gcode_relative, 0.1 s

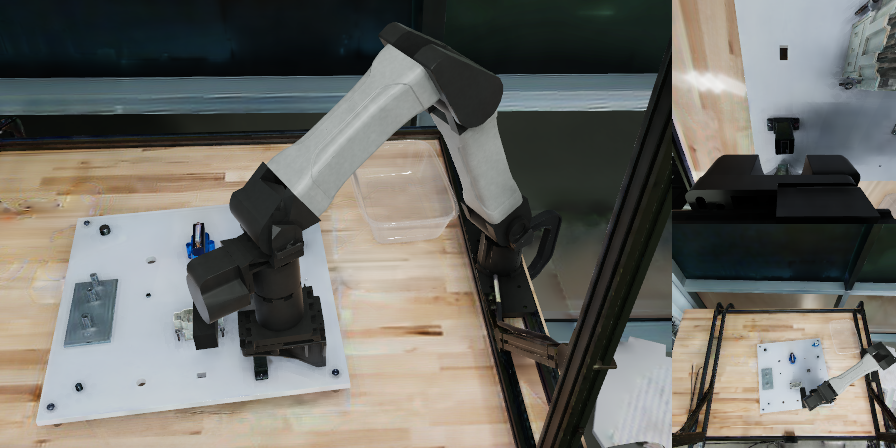R 269 182 44, -2 -1 -100, 11 -99 1, 13. Camera 264 754 762, -2 -76 -66, -100 3 0

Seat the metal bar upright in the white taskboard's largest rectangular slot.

G91 G1 X0.0 Y0.0 Z0.0 A0.0 B0.0 C0.0 S40.0
